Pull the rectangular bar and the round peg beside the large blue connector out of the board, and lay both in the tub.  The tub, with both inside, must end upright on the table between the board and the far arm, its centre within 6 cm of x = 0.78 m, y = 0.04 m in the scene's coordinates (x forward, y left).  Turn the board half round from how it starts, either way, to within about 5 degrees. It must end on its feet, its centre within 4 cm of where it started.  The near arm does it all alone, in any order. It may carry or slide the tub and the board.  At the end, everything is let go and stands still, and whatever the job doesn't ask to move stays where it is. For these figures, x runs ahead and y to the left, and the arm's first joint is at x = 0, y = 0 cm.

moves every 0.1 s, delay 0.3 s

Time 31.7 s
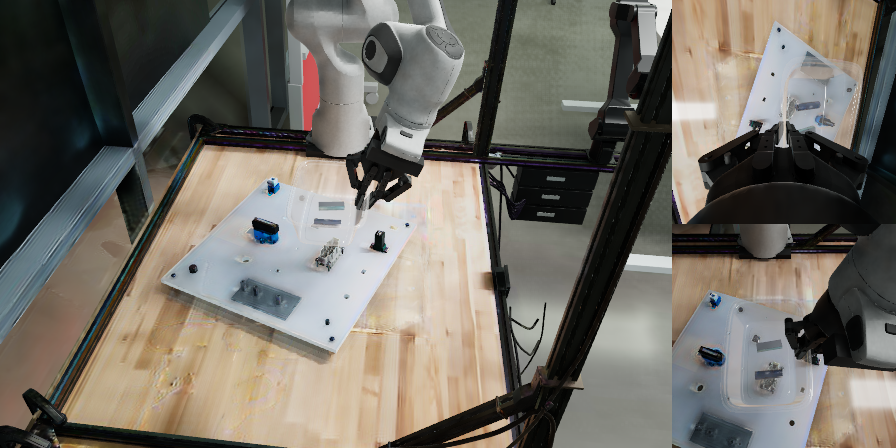C540 R514671466465594499406466504007e510548564

R480507429502452500493
R480508428502452501493
R480508428501452501493
R480508427501452501493
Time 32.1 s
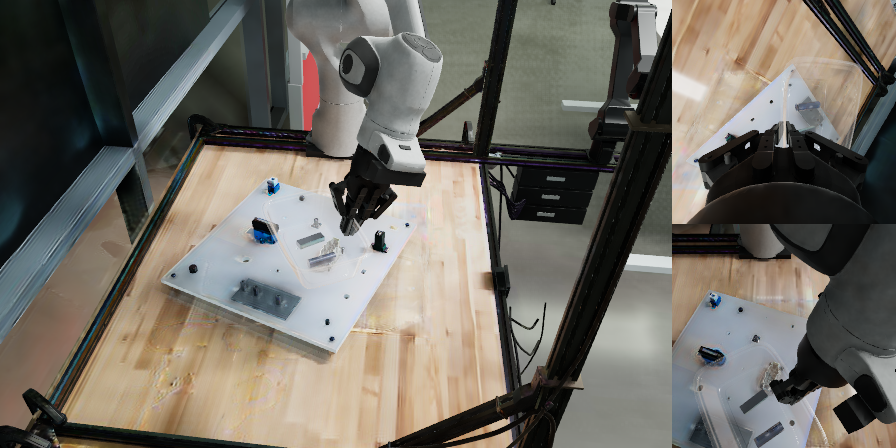C540 R507671447470594484415466460007e508551556

R482509427501452500493
R484517427501453499493
R485525426501453498493
R491543439500463498493
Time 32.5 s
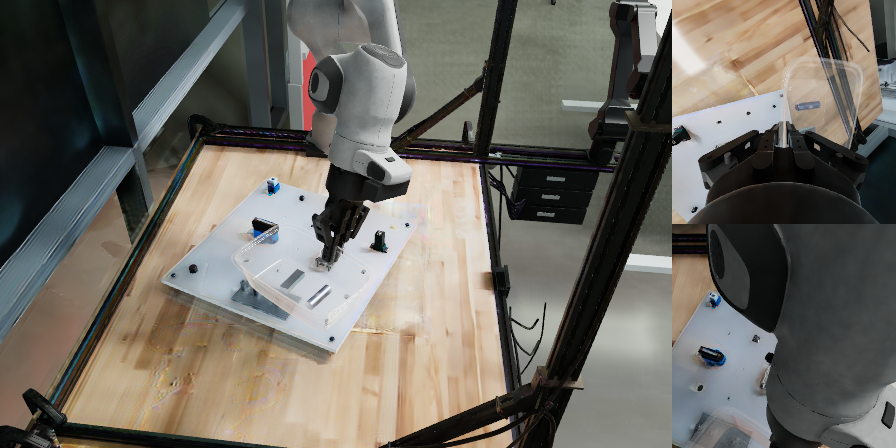C540 R500670429478594472444465425007e502555547

R496559452500474497493
R503560467500485497493
R508553478500491497493
R509533483499494498493
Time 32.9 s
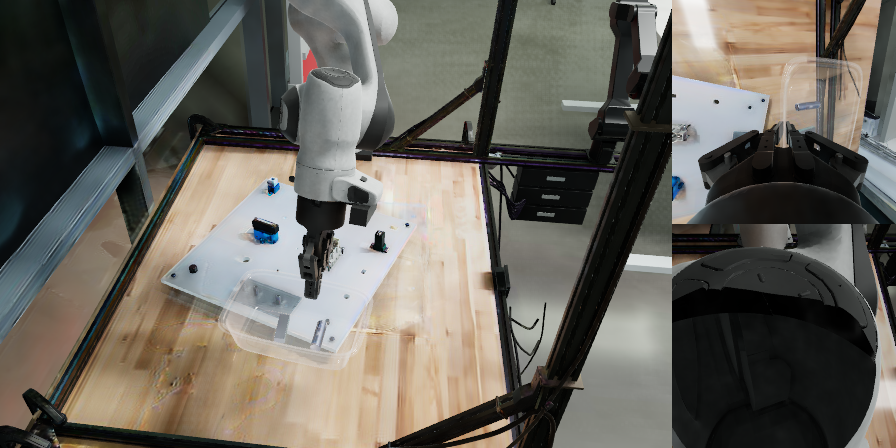C540 R493675413490594467479466408007e494563536

R506516486498496500493
R504506487498497500493
R504502489498497501493
R504503490
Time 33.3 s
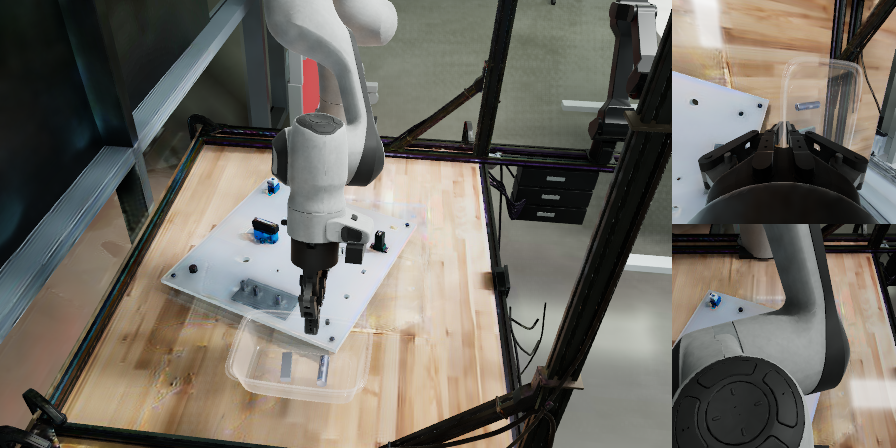C540 R493690409495595468486467406007e490572528

R504504492
R504505493
R501506495
R499505496
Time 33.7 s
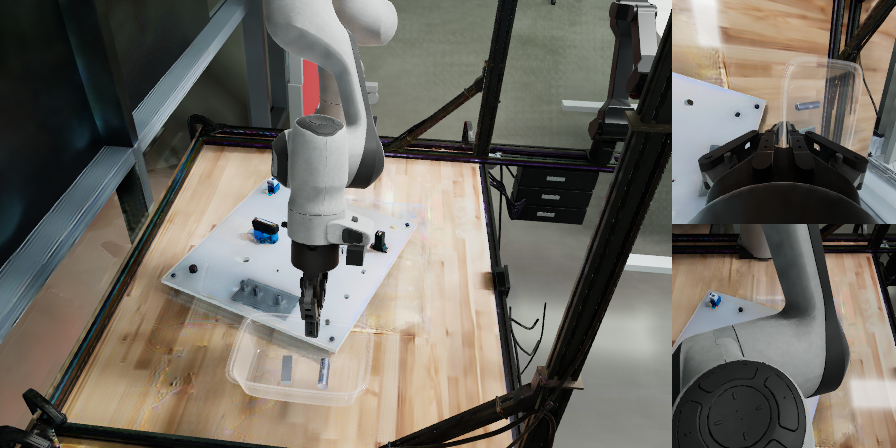C540 R494689408496594467487466407007e490573527

R498503498
R498500499
R499498500
R500497501
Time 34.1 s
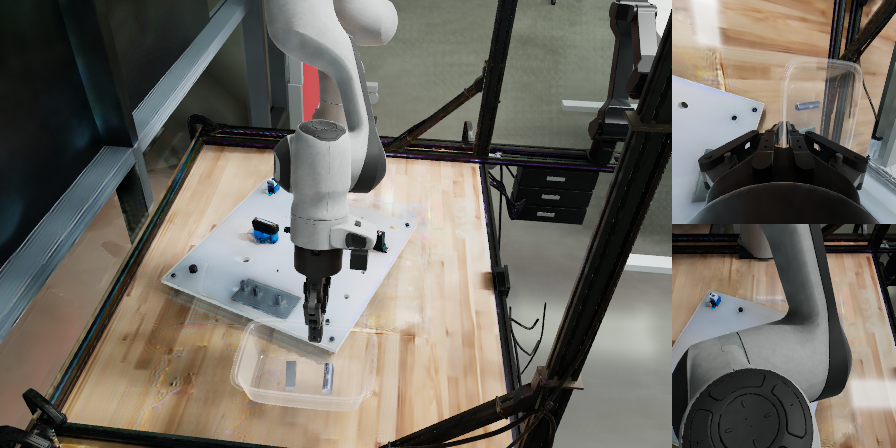C540 R494691407496594466489466407007e490574526

R501498501
R501499502
R500499502
R500499502
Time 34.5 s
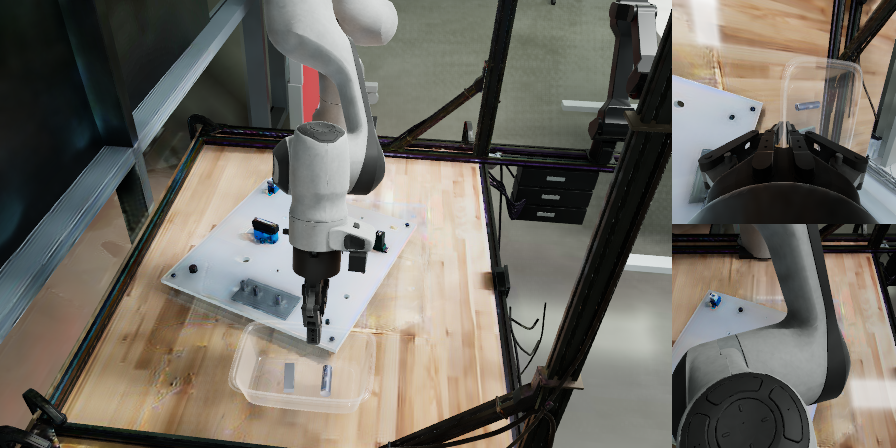C540 R494691406496594466489465407007e490575525

R500499502
R500499502
R500499502
R500507503502501499493
R500516503503501499493
R500526504504501499493
R500535504505501499493
R500535502505500499493
R500532499505500499493
R500521495503500500493
R499512494
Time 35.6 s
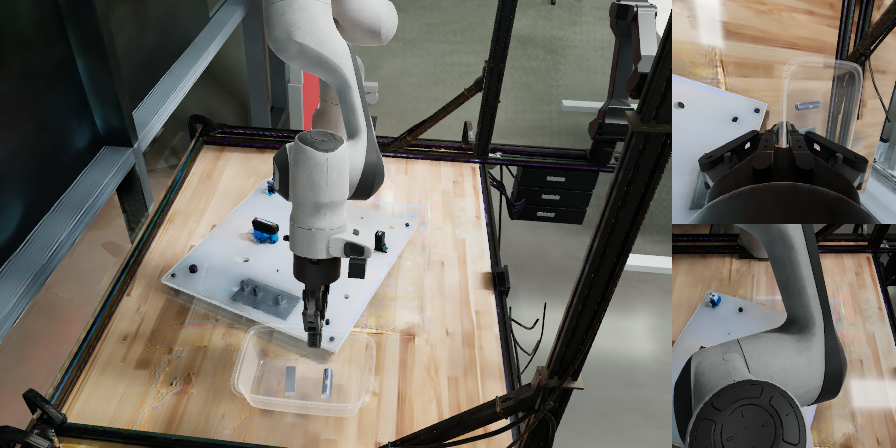C540 R494697408496595468489468406007e490577524

R499506494502500501527
R499503495501500501527
R500504497502500500525
R499505499502500500516
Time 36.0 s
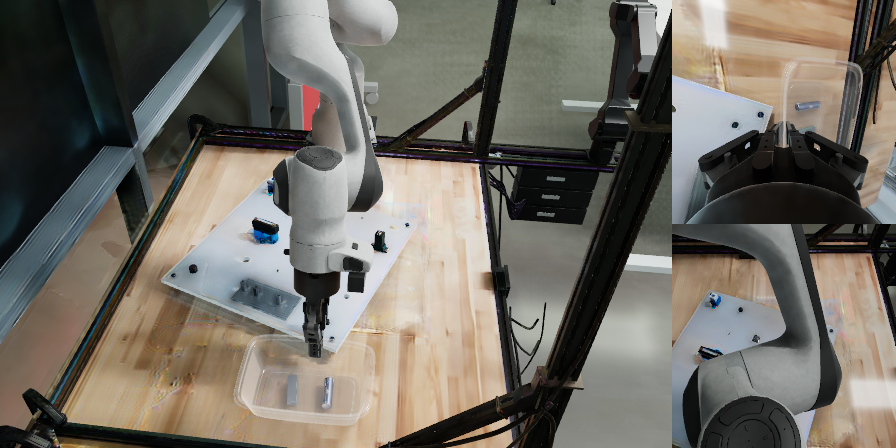C540 R494702408497596471488470405008e489580522

R499506500502500500507
R500506500
R501505500
R501503500
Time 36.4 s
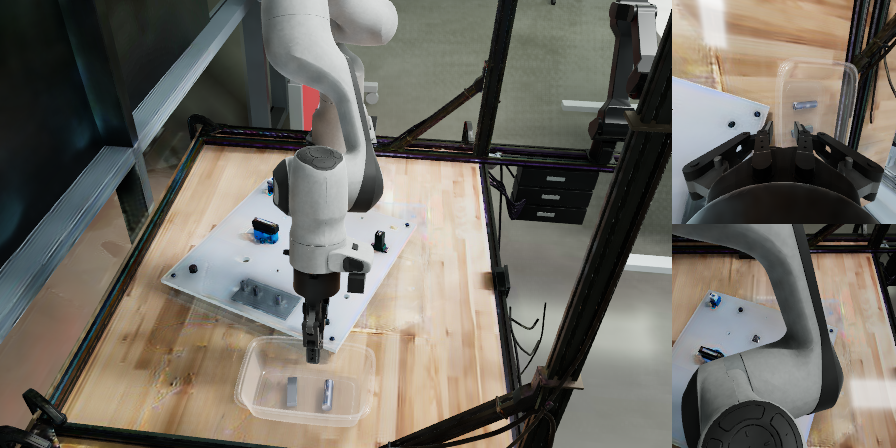C540 R494702407497596471488470405034e489580521

hold
hold
hold
R501499501
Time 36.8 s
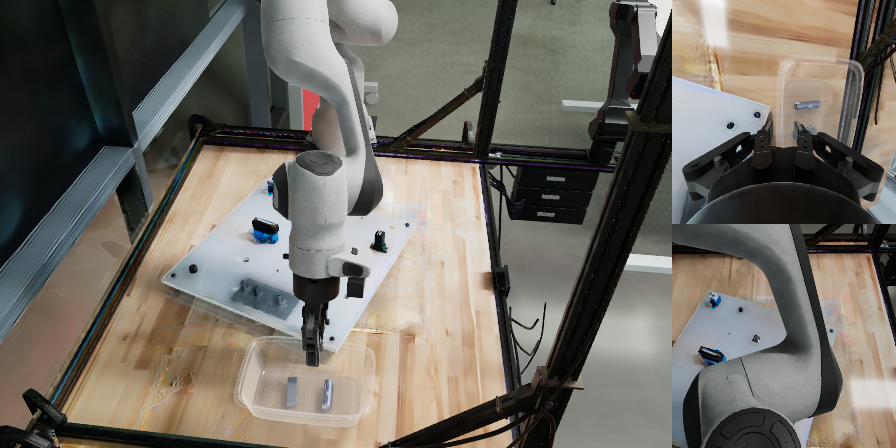C540 R494703407497596472488471405034e489581521

R502492503
R502484505
R502466510498500500500
R500450516497501500500
R500442538500503500506
R501441559503506500506
R503457582507510499514
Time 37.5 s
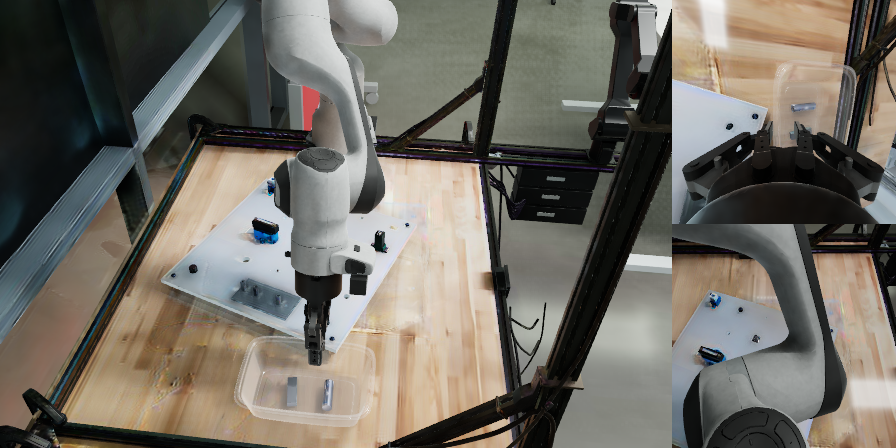C540 R495700406497595470489470405034e489579522

R505473598510513498511
R506487607512515497518
R506494610513516497510
R504495610513517497519
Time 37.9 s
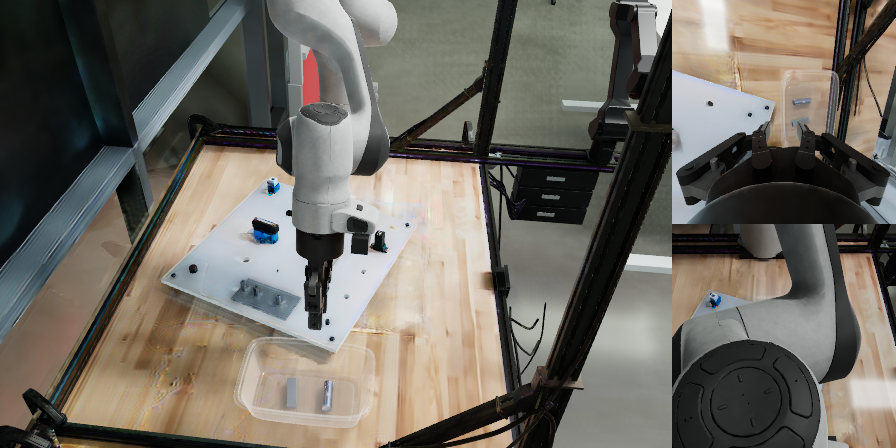C540 R496686415496596472485472405047e491568532

R503494608513517497510
R502501598512517497519
R501508589511517497510
R499515566509514498513
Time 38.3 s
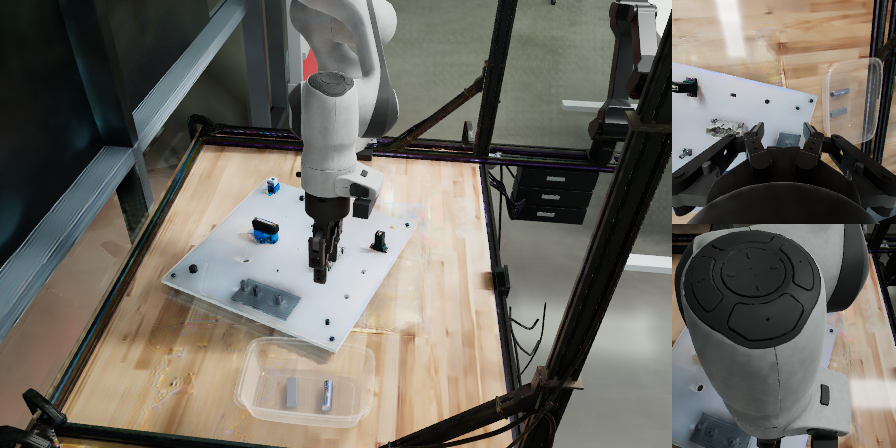C540 R499685442497599486473486405067e495557546

R498519546507512498500
R497514527504509499500
R497508517502507499500
R498504511500506499500
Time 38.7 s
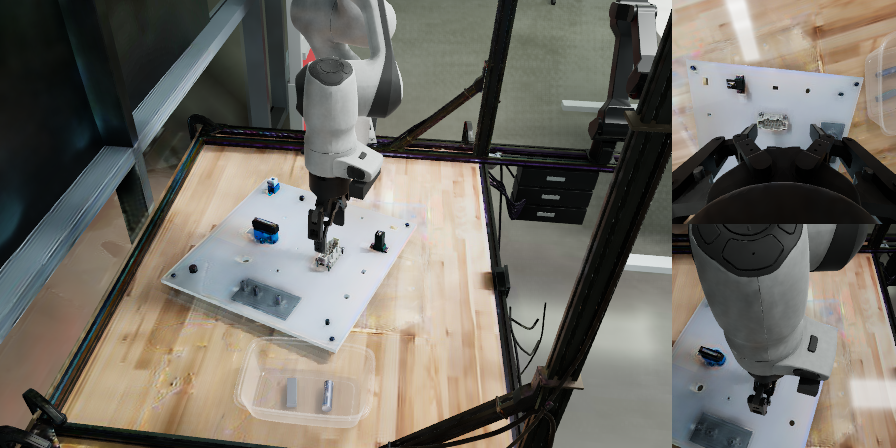C540 R500687463499600498461498408084e499551555

R498503509500505499500
R498503509500505499500
R498503509500504499500
R498502508500503500500
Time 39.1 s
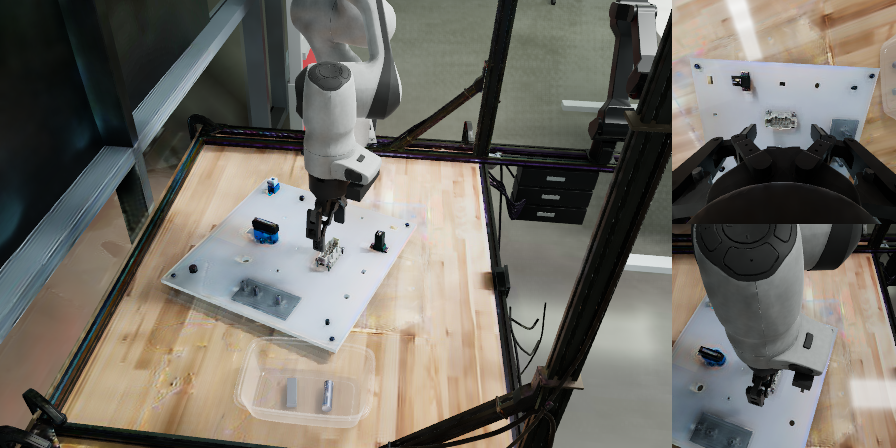C540 R500689466499600500458500409085e499551555

R499501506
R500499503
R500497500
R500497499
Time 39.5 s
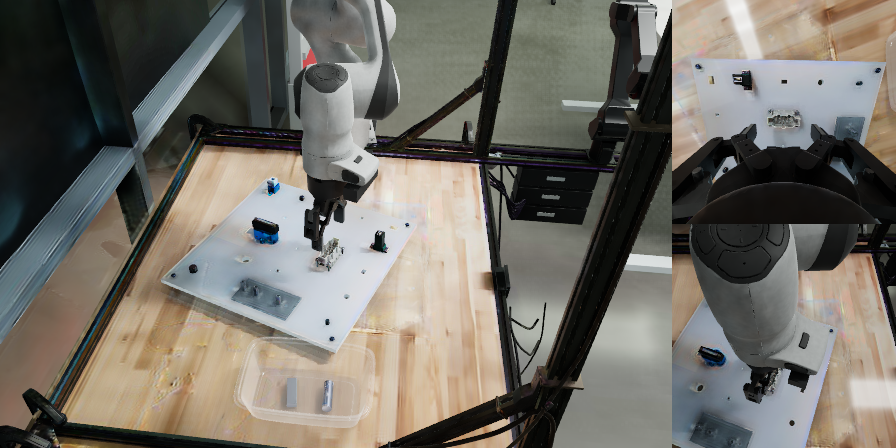C540 R499690468500600501455501411085e499551555

R500497499
hold
hold
hold
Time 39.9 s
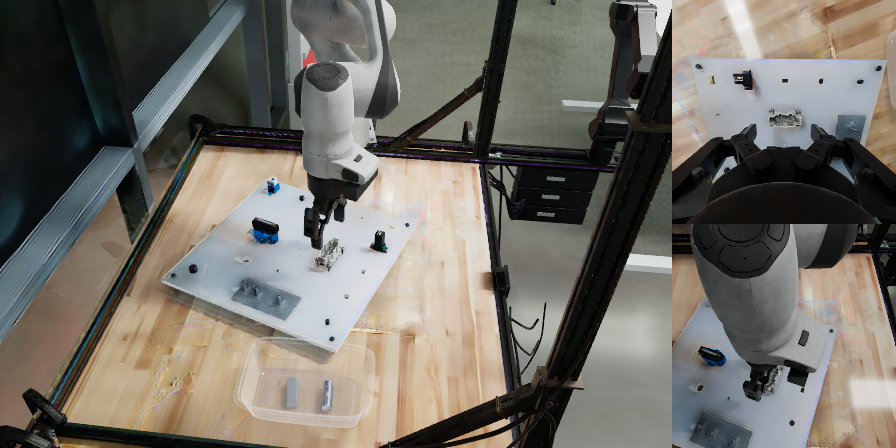C540 R499690468500600501455501411085e499551556

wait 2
R501509499
R501517498
R502527498
R501535497
R500536496
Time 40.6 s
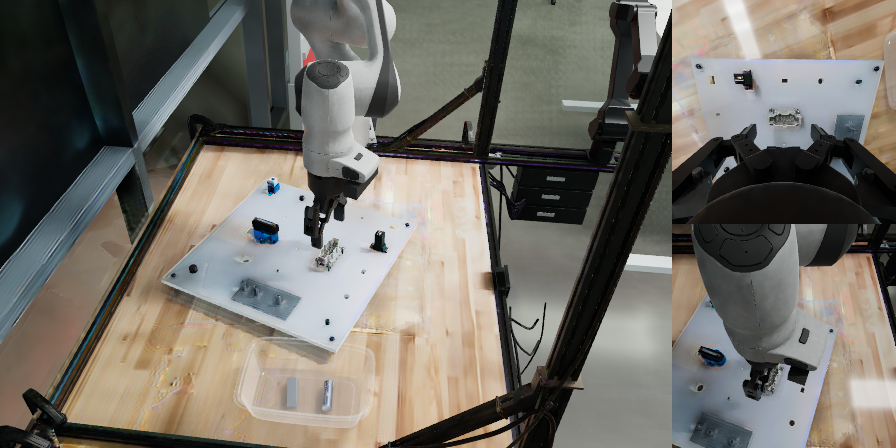C540 R499690468500600500455500411085e499551556

R499534496
R499527495
R499520494
R499512493500499501488
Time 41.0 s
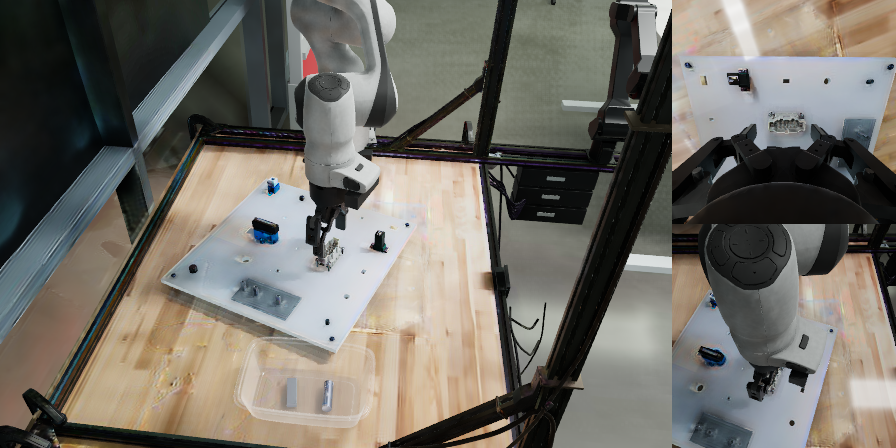C540 R500697469500600500454500411085e497553552

R499508492500499501488
R498506492500499501492
R499506495
R499506495
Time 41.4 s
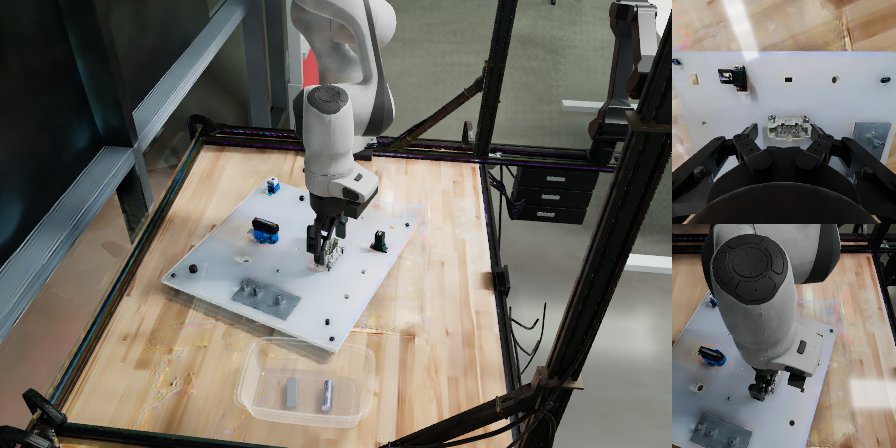C540 R500701469501600499454500411077e495555549

R499506495
R499506495
R499505495
R499503496
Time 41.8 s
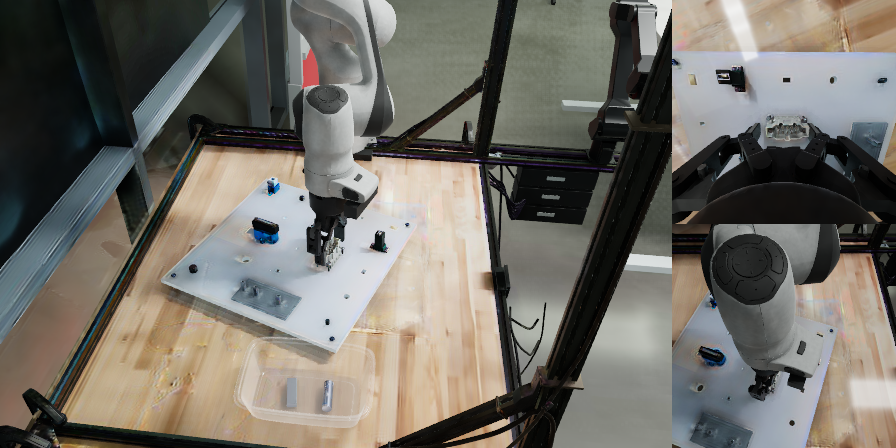C540 R500701469501600499454499411073e495555548

R499501498
R499499499501500500460
R499498501501500500460
R500498502501500500460
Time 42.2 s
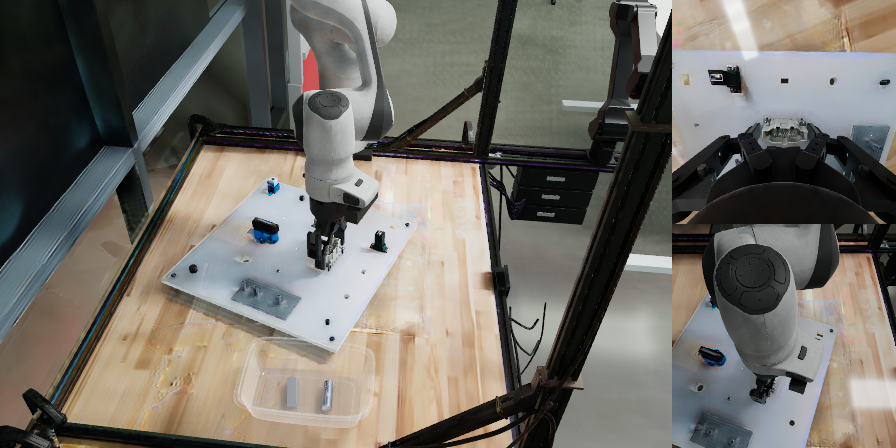C540 R500703468500600500455500411073e494556546

R500498501500500500460
R500498501500500500460
R500498501500500500460
R500498501
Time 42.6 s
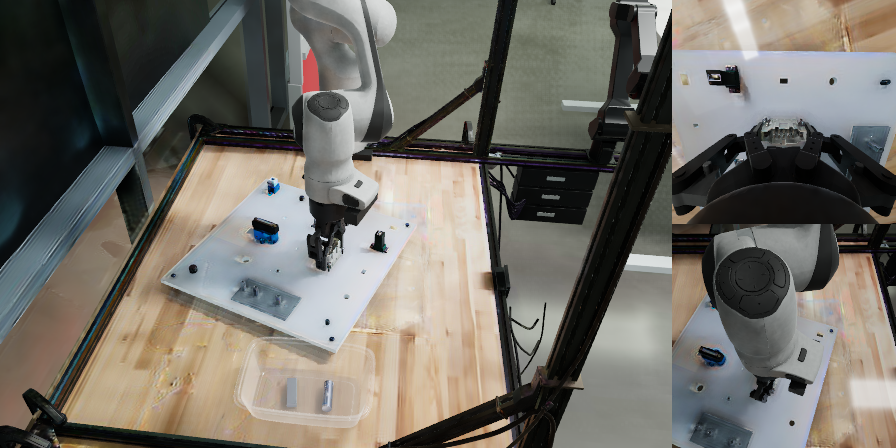C540 R500703467500600500455500411061e494557546

R500498501
R500498501
R500498501
R500492501
R500486501
R500480501
R500474501
R500474501
R499475500
R499478500
